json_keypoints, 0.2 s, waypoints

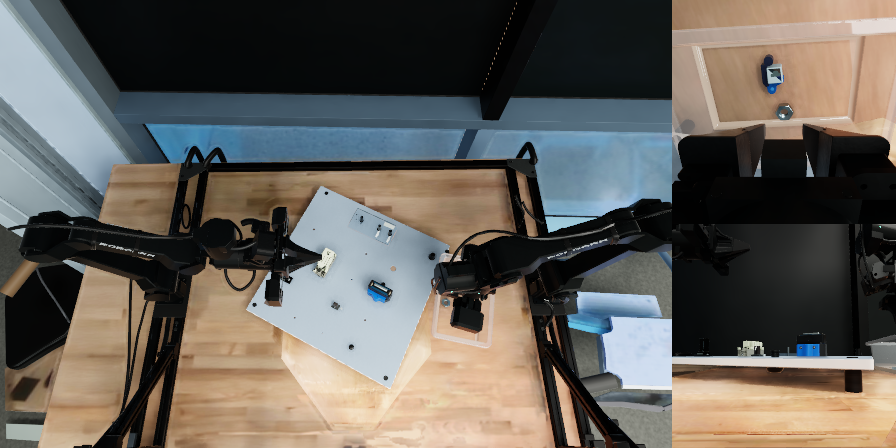R 218 30 81, 10 -2 -99, 25 97 1, 31. Camera 480 311 1054, 2 -43 -90, -100 -1 -2
{"arm": {"points": [205.8, 32.0, 200.7, 211.3, 5.0, 81.1, 224.1, 54.7, 81.5]}}

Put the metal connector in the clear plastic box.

{"arm": {"points": [230.0, 35.1, 213.0, 241.6, 8.2, 94.0, 256.2, 56.4, 95.2]}}
